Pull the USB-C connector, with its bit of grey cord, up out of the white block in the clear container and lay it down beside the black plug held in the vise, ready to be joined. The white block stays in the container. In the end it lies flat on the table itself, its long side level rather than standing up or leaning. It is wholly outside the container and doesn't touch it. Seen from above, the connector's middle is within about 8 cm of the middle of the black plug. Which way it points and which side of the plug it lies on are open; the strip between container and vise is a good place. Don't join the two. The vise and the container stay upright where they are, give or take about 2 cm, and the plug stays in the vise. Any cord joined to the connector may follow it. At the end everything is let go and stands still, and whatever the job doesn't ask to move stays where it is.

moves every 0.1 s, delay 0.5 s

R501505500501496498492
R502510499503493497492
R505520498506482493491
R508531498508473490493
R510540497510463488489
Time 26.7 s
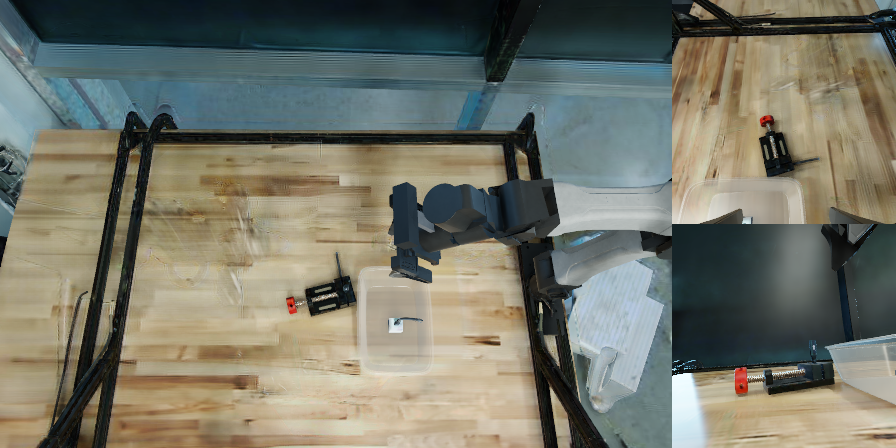C568 R526713325426567501501499600075

R510548495510457487495
R511552492508453490488
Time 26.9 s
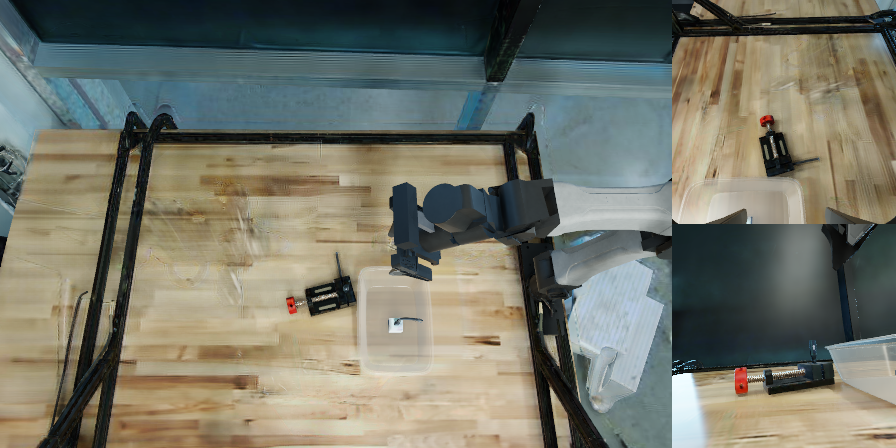C568 R526713324426567501500499600066

R511550491505450493495
R513547489501449498488
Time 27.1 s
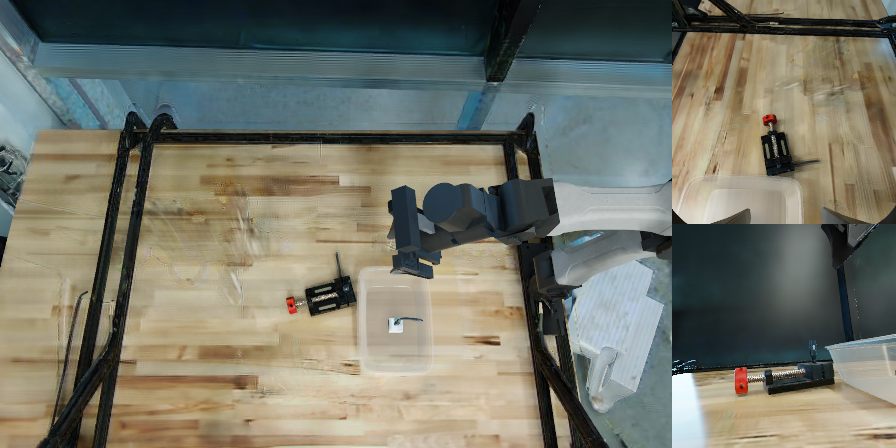C568 R526713324426567497493496600058

R511545487498448502500
R512546484493450506493
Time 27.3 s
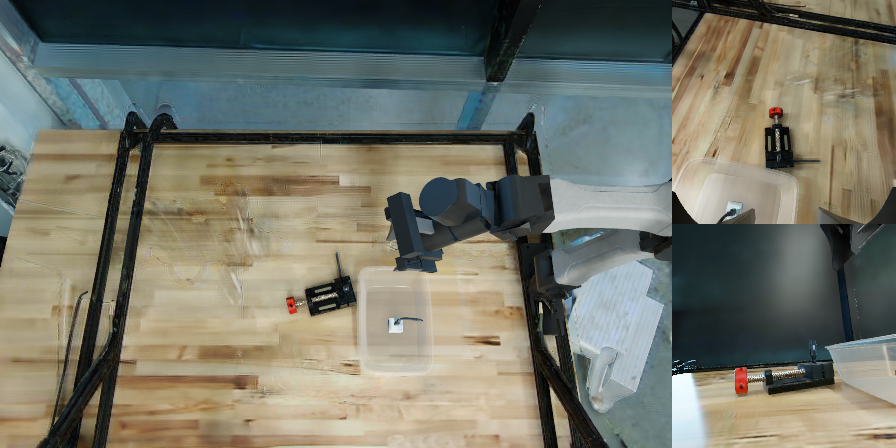C568 R527716325430570489476492597050

R511546482489452510500
R511546480483457512500
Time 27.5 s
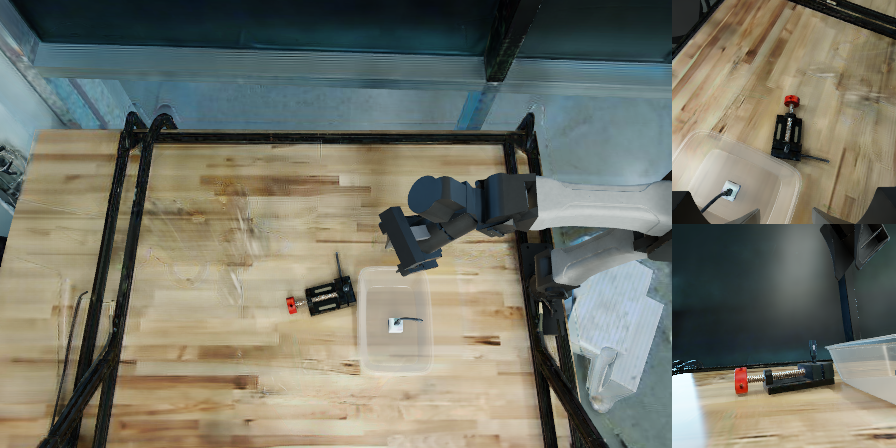C568 R528722325437574478456489589041

R510544478479462514500
R508538477480472511500
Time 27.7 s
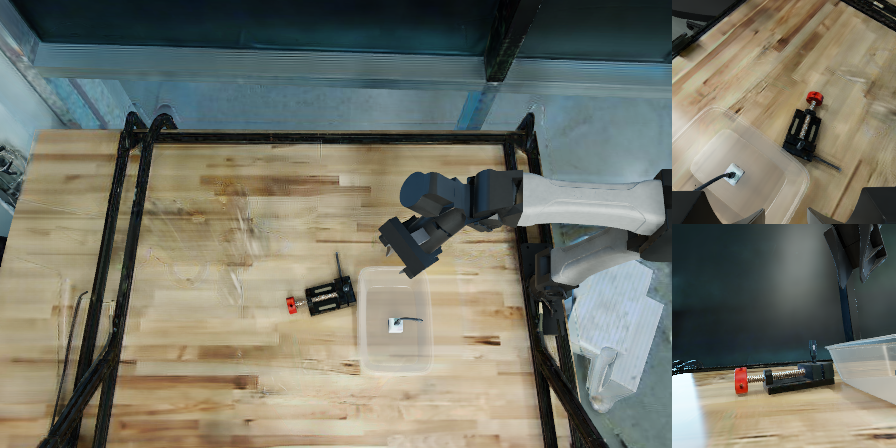C568 R530728324444575465436489576032

R506532478483480507500
R505522482488488503500
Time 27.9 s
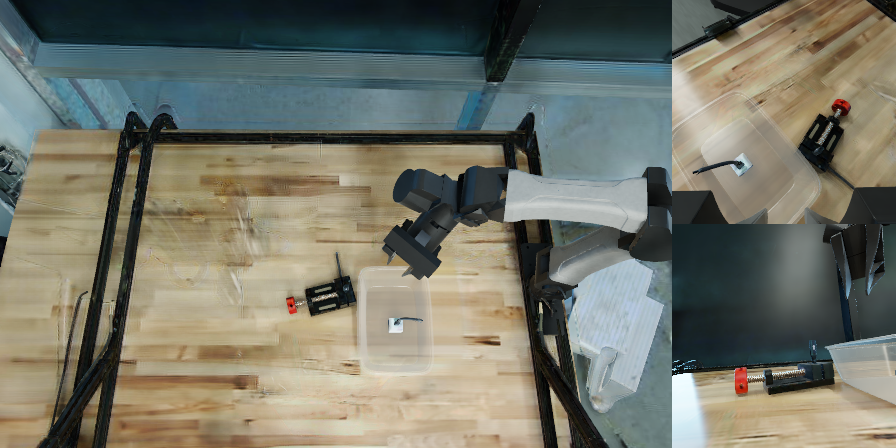C568 R531734323453573450421489560029

R506517487491493500500
R508513491494496498500
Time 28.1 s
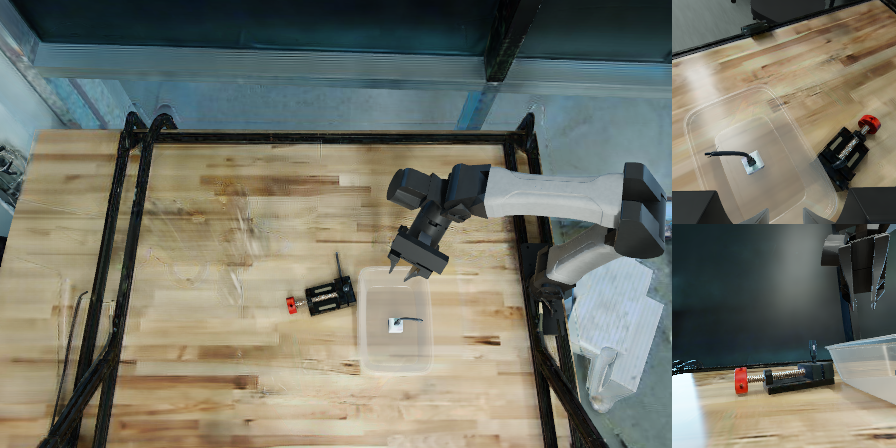C568 R532741322461567436411490544029

R509512492495497496500
R509512494496498495500
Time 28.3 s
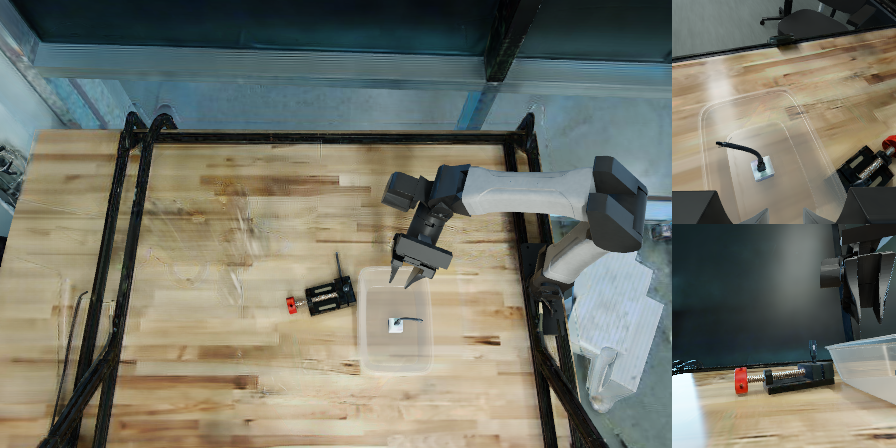C568 R533747319468558426406488532029

R509512495496499495500
R509511495497499495500
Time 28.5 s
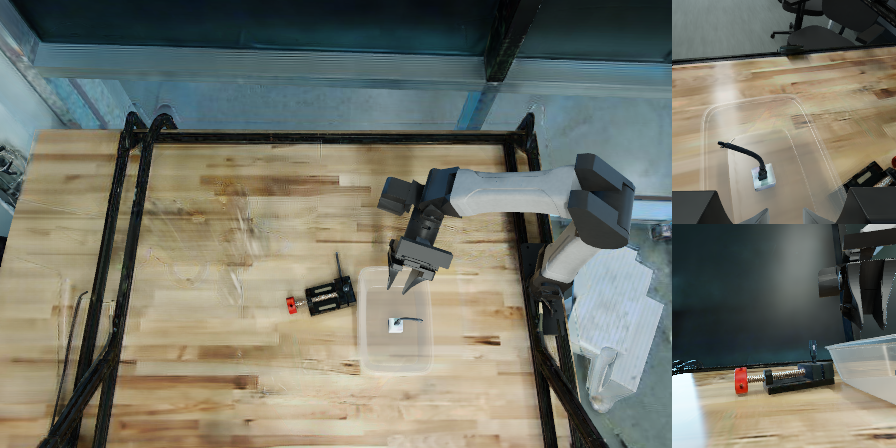C568 R532749317470554421405486527029

R509510495497499495500
R508509496497500496500
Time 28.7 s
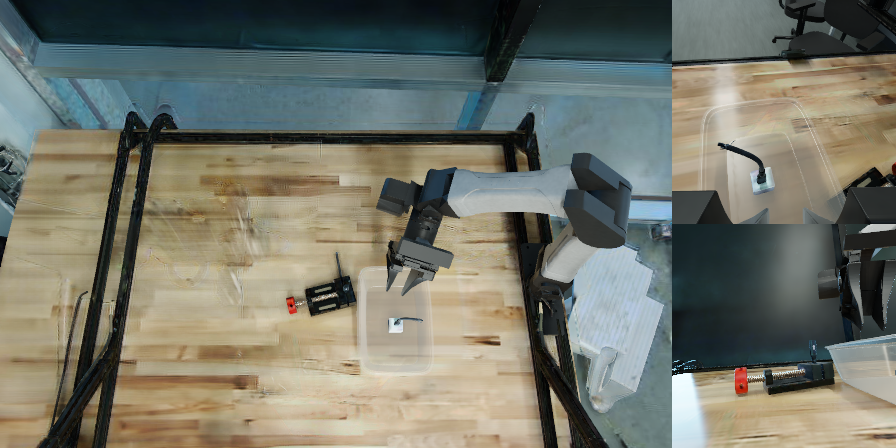C568 R531749316470552420404485525029

R506507497498500497500
R503504498
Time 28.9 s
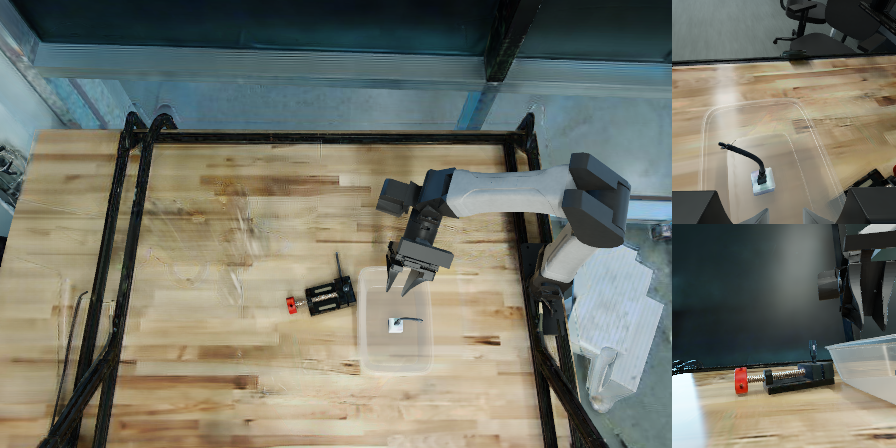C568 R532749316471552420404485525029

hold
hold
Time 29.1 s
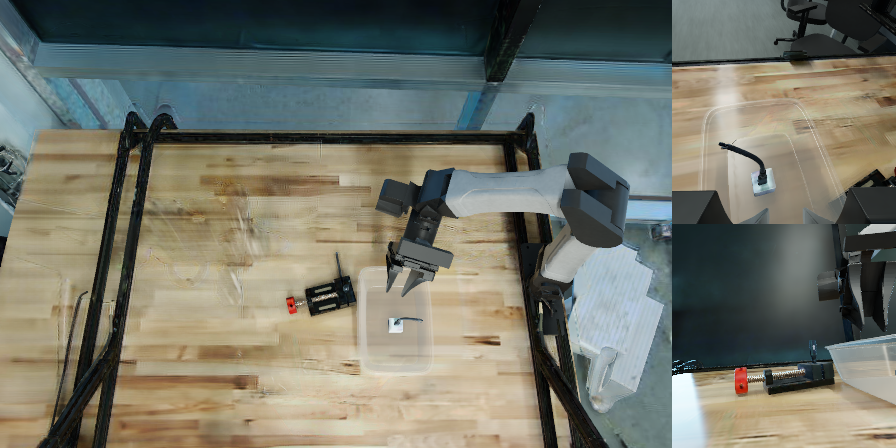C568 R532749316472552419404486525029

hold
hold
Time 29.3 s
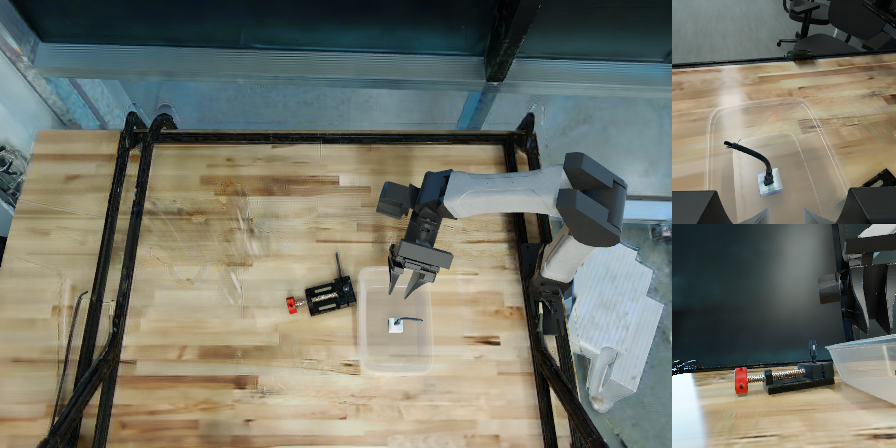C568 R533751315473551418404488524029

R500503498500499499500
R500506496499498498500
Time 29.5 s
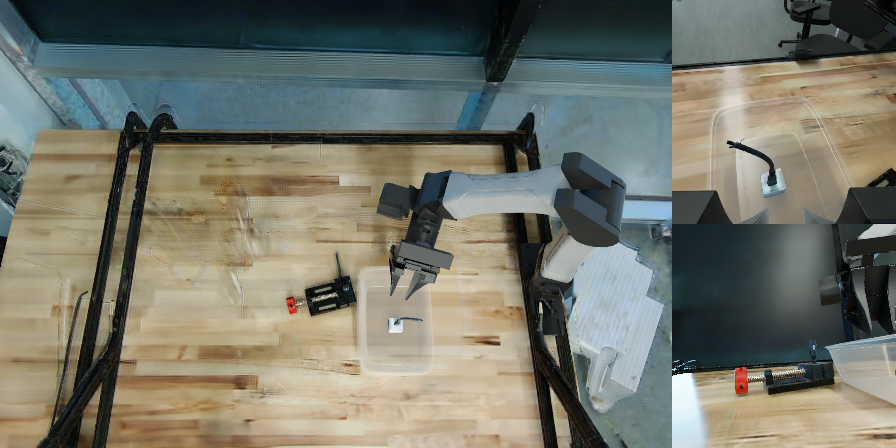C568 R534751315473551418404489525029

R498513491499495495500
R497517487499492494500
R494516485499491495500
R490513488500492498500
R489506492501495500500
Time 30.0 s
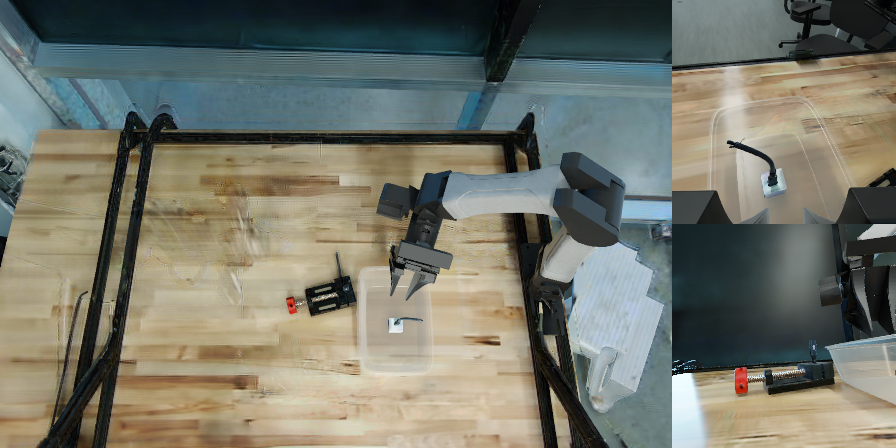C568 R534752315474550418404490525029

R491503494501496501500
R491498498501498502500
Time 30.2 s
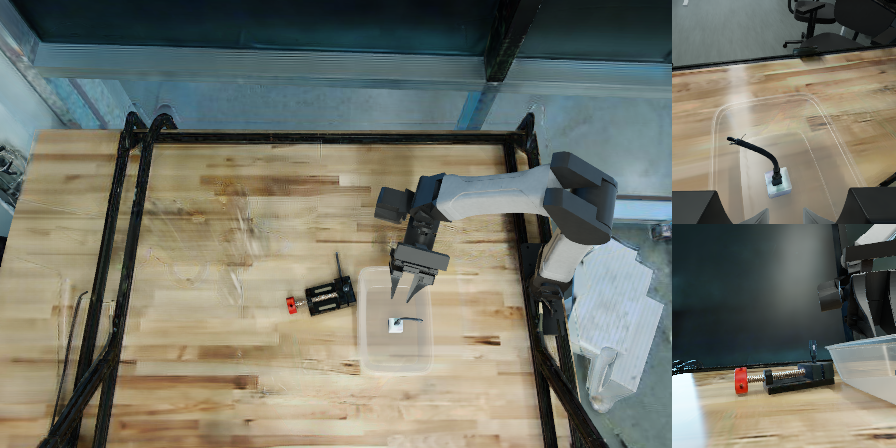C568 R535756313478550416403496523029

R491497500501499503500
R491496501501499503500
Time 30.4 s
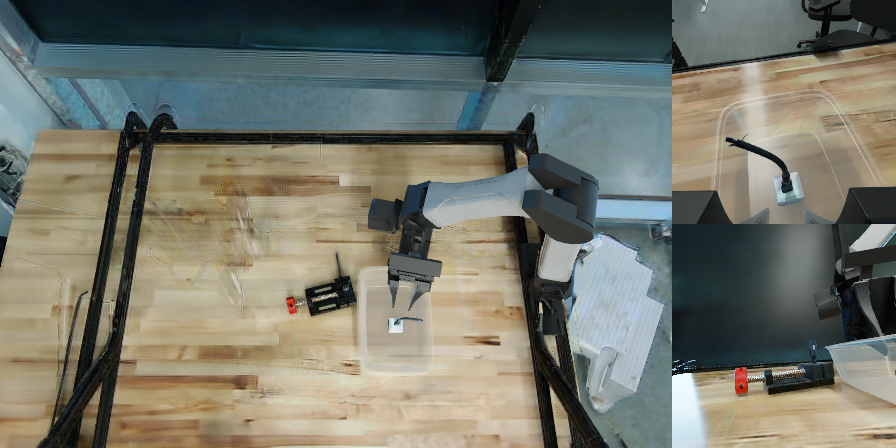C568 R535759310485550414402501518029

R491496500501499503500
R491496500501499503500
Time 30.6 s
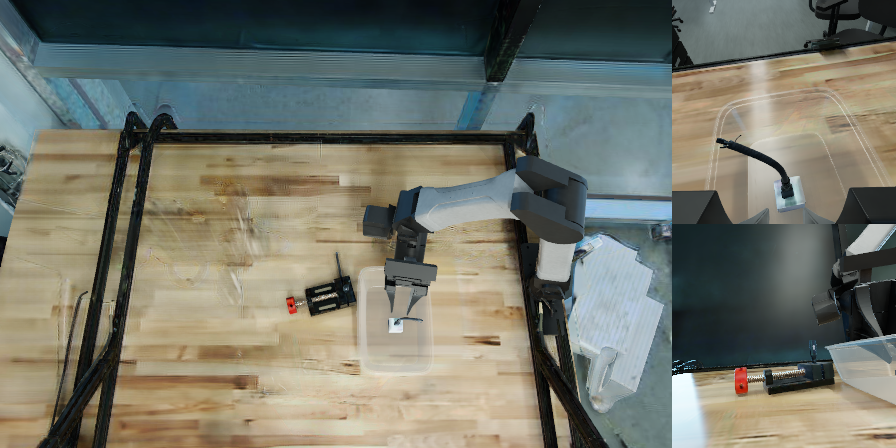C568 R535761309488549414401503515029

R491495501501499503500
R493496501
